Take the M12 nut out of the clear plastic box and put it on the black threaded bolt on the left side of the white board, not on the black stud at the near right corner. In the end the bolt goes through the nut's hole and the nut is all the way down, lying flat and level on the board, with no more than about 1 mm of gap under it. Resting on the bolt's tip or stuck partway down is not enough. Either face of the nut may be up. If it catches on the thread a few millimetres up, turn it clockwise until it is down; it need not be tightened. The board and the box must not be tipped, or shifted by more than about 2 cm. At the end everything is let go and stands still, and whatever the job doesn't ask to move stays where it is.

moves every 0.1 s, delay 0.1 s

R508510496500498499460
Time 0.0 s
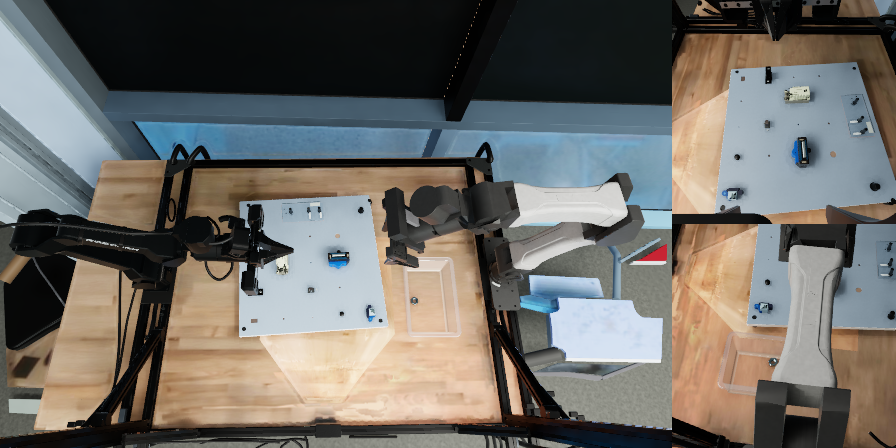C567 R528707325427568499498500600073

R516520491500496497460
R525532488501494496470
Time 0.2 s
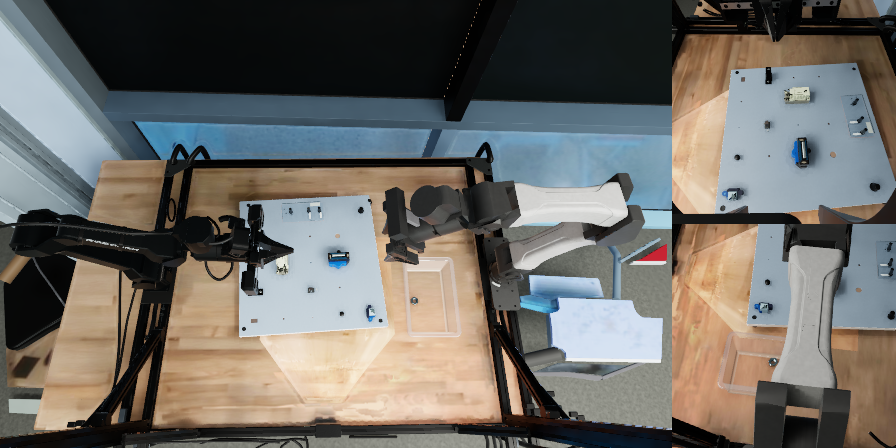C567 R529707325426567499498500600050

R531544485501492493492
R531548483502491492509
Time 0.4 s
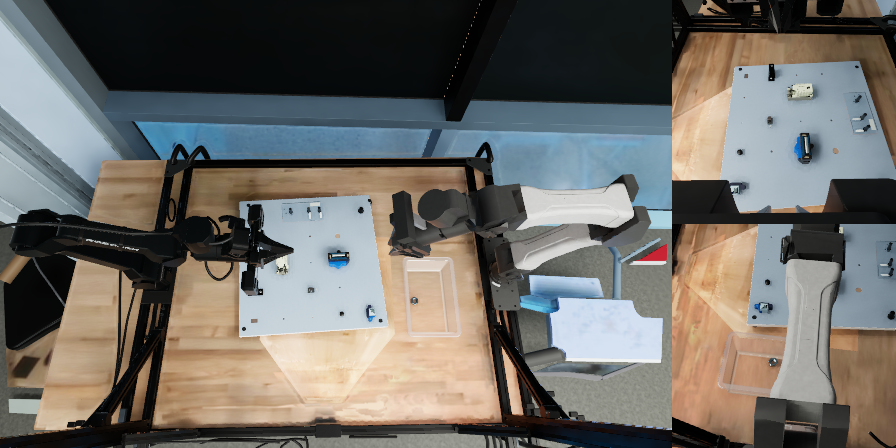C567 R534712322427568497495500600033

R522537488501493493500
R520534487501493494500
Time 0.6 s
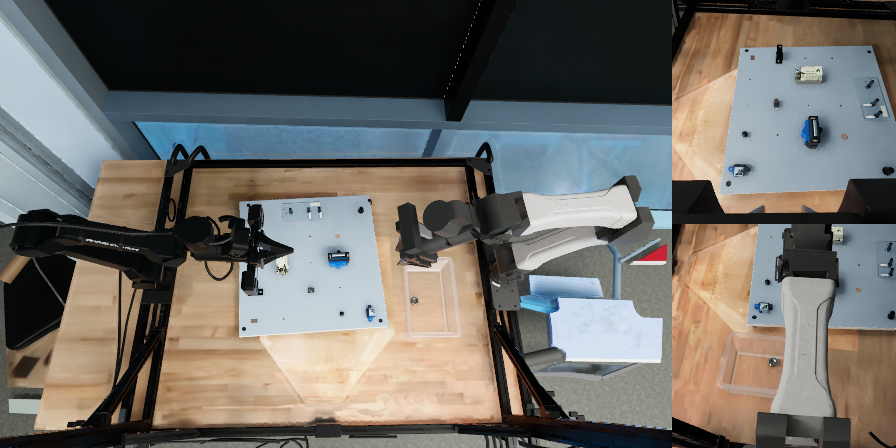C567 R539718320430571494491499600030

R522535487501492495500
R528542484501491494500
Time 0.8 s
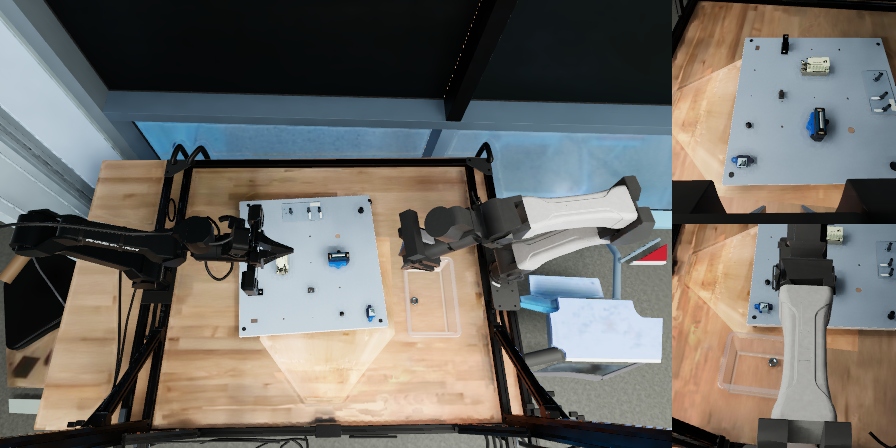C567 R540720318430571493489499599030

R525537488501492494500
R523537488501492494500
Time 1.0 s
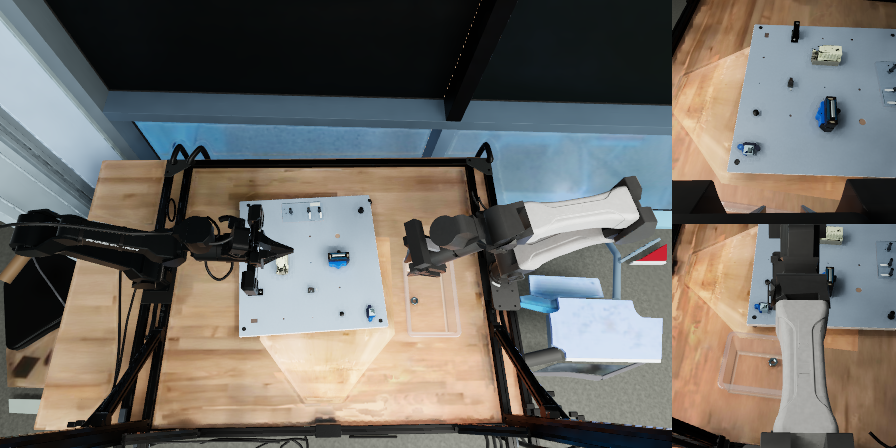C567 R545726316433573490485499599030

R522539488501492494500
R526544485501490493500
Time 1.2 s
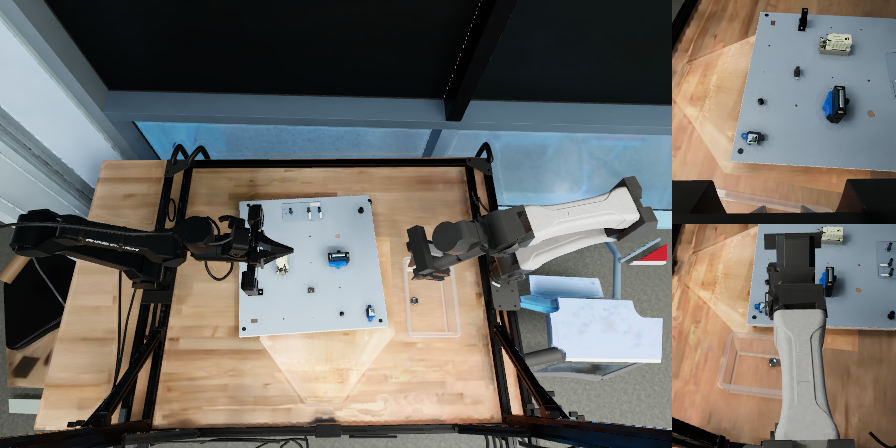C567 R547730315433574488482499598030

R525544487501492493500
R521539490501495495500
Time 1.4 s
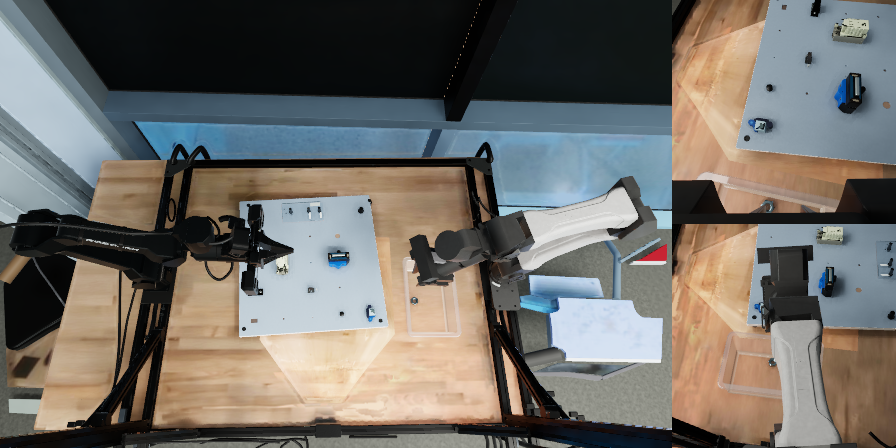C567 R552736312437576486478499598030

R516533492501497497500
R512526494
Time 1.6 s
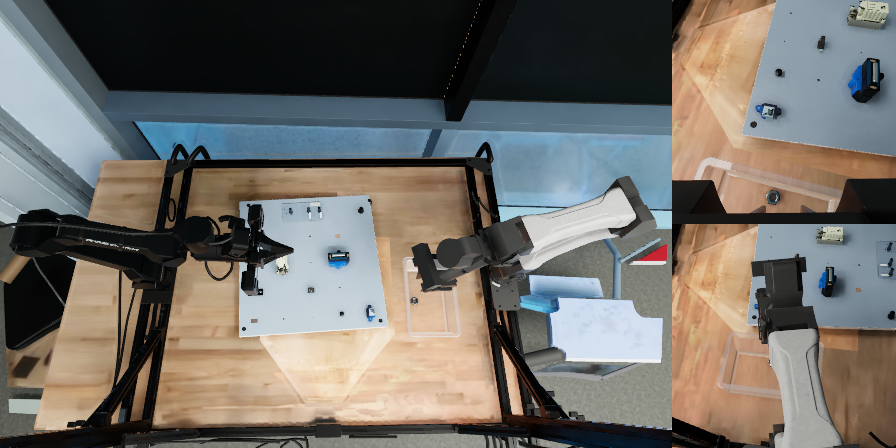C567 R554739311438577484475500597030

R509523497
R508522499
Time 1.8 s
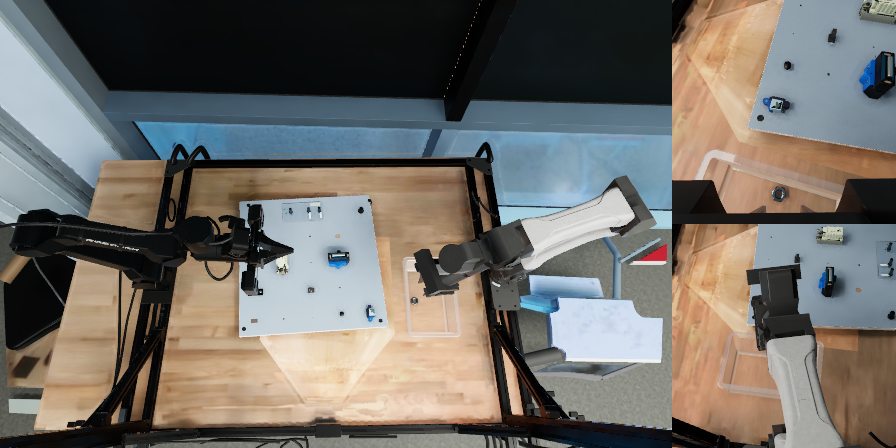C567 R555742309438577483473500596030

R508522501
R509522501501502498500
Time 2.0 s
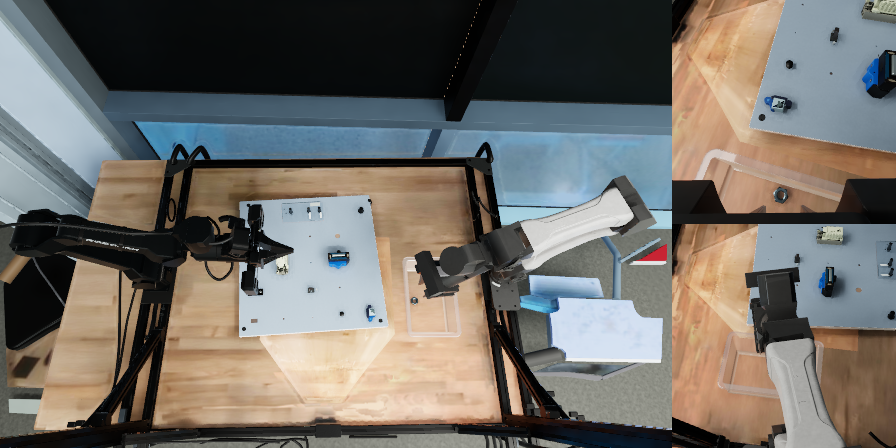C567 R555744309438576483473500596030

R508521501501502498500
R508520501501502498500
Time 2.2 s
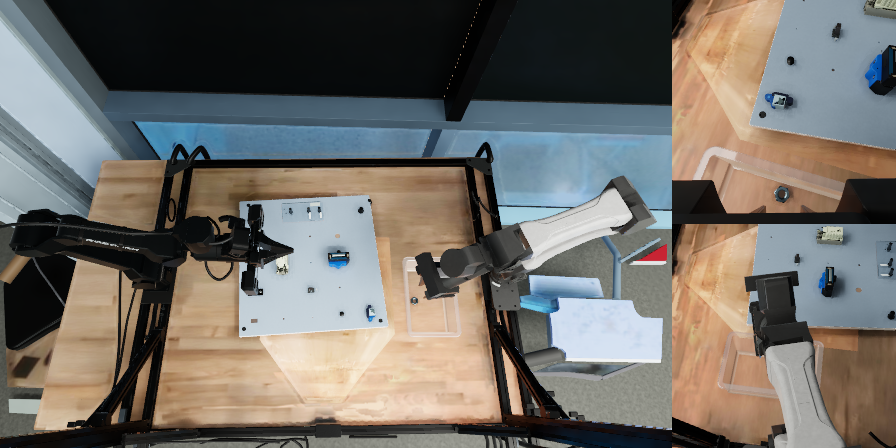C567 R556745309438576483473500596030

R508520501501502497500
R508519502501502497500
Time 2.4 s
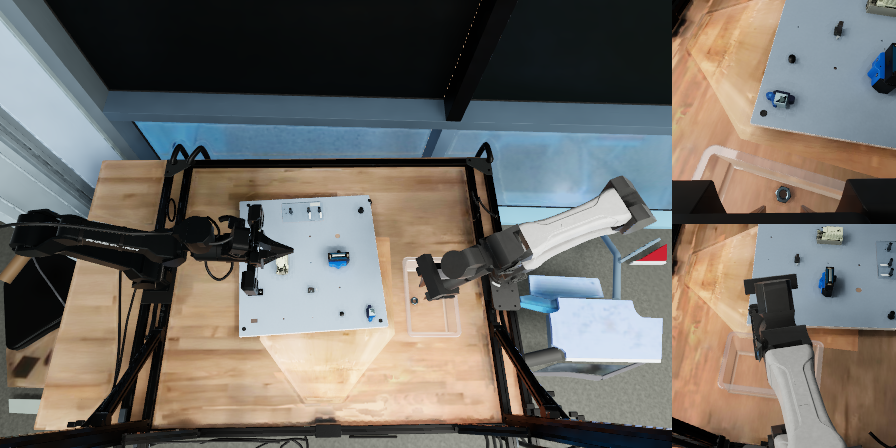C567 R556746308437576482473500596030

R508516502501502497500
R508515503501502497500
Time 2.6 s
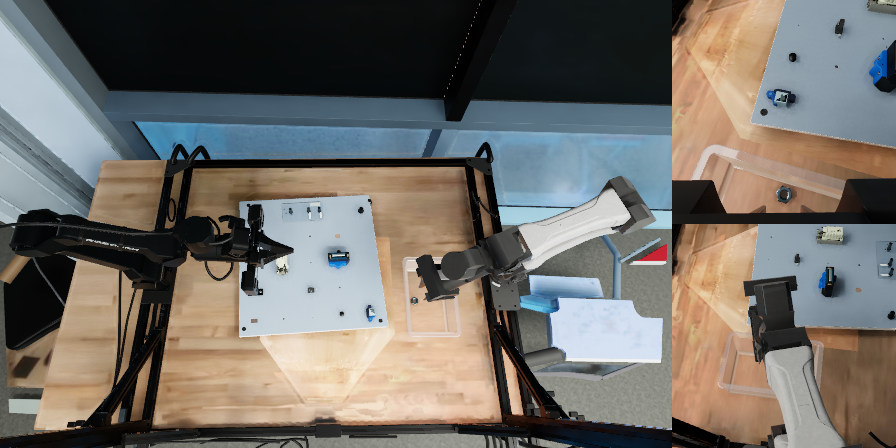C567 R556747308437576482473500596030

R507513503501502497500
R508513503501502497500
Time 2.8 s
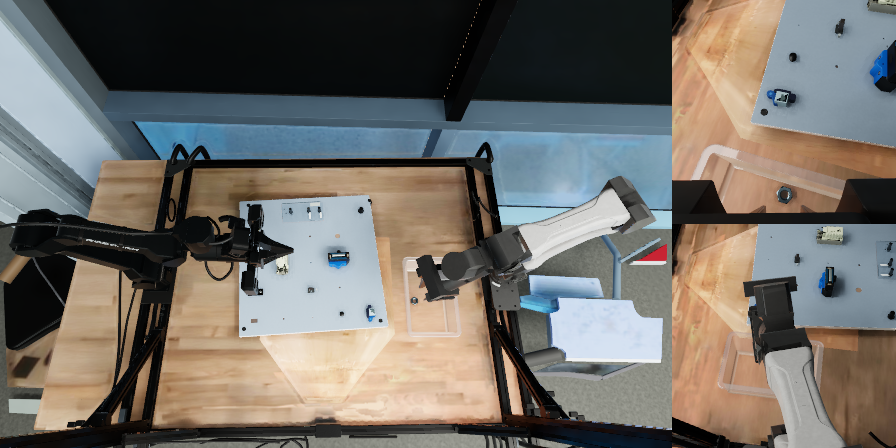C567 R556747308437575482473500596030

R508514503502502496500
R508514504502502496500
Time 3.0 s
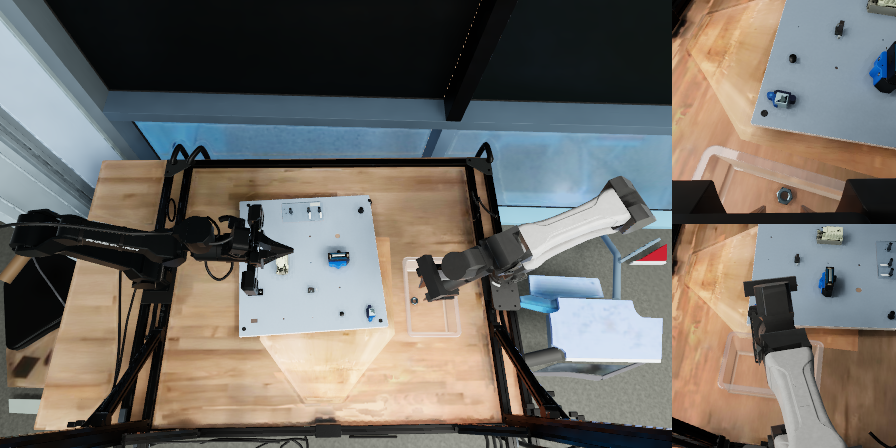C567 R556747308437575482473500596030

R507513503502502496500
R505509503501501497500
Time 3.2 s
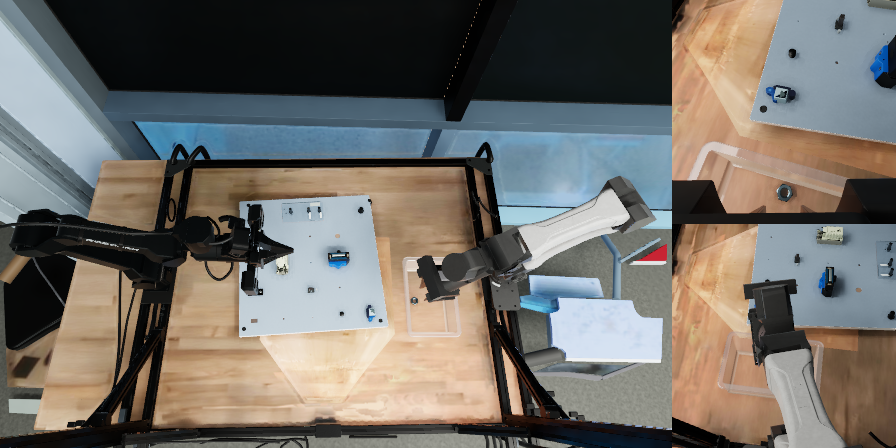C567 R557749309438576484474500597030

R503505501
R501503500
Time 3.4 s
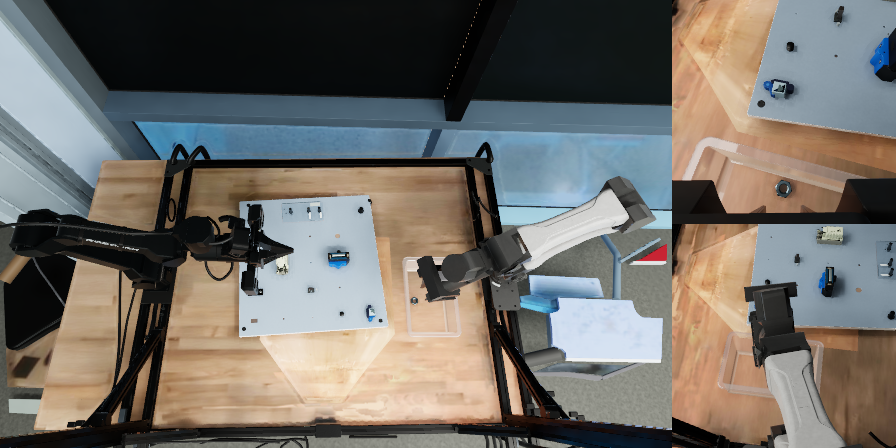C567 R558750309438577484474499597030

R501502500
hold
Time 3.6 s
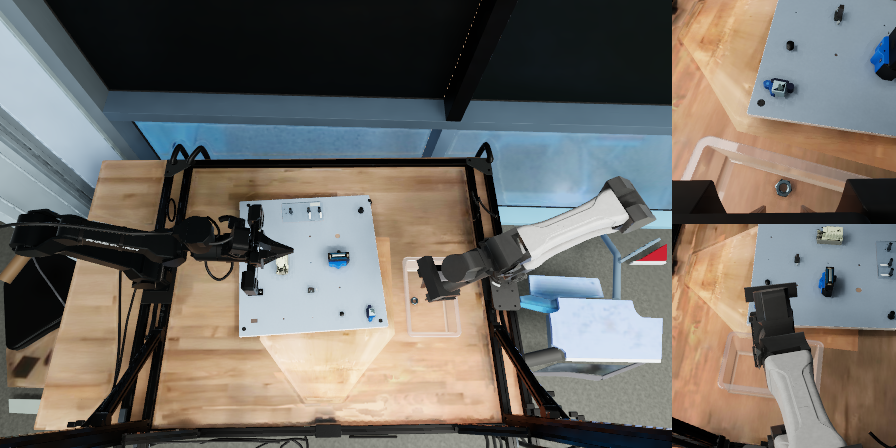C567 R558750309439577484475500597030

hold
hold
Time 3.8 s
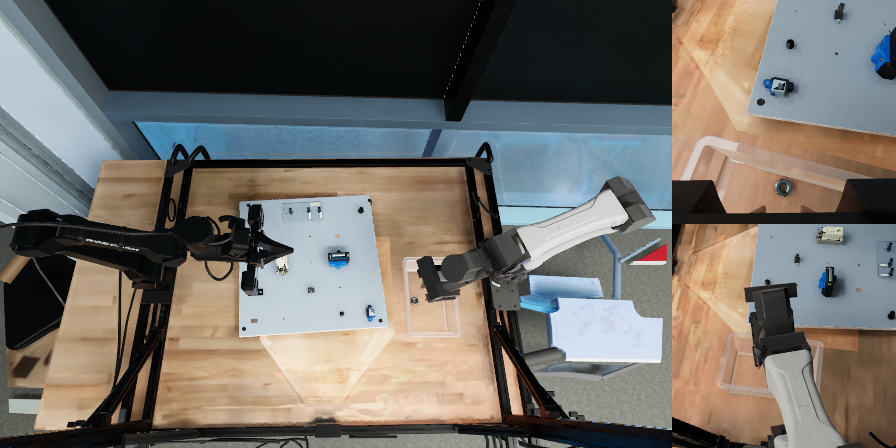C567 R558750309439577484475500597030

R499511500500493500500
R497522499499486501500
R497529498499480502500
